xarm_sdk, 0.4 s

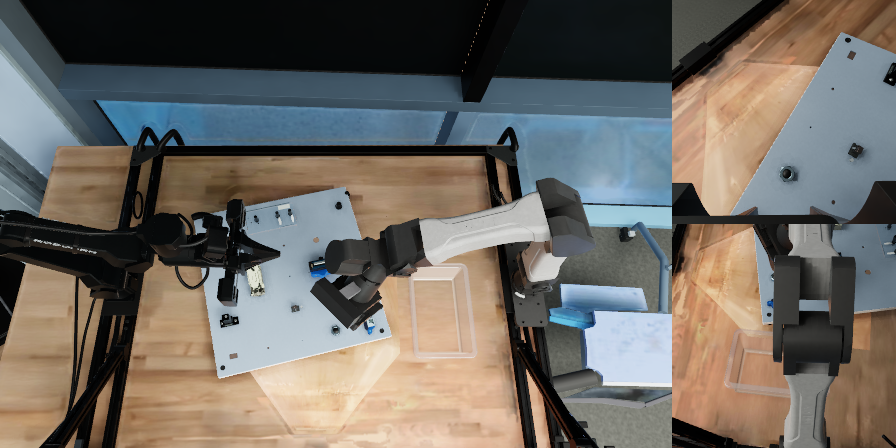R 408 89 125, 41 45 -79, 70 -71 -3, 45. Camera 448 298 1073, -1 -39 -92, -100 0 1
arm.set_servo_cartesian([407.5, 88.5, 125.1, -177.6, -37.6, 43.3])
arm.set_gripper_position(514)

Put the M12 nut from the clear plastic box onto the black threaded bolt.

finish()
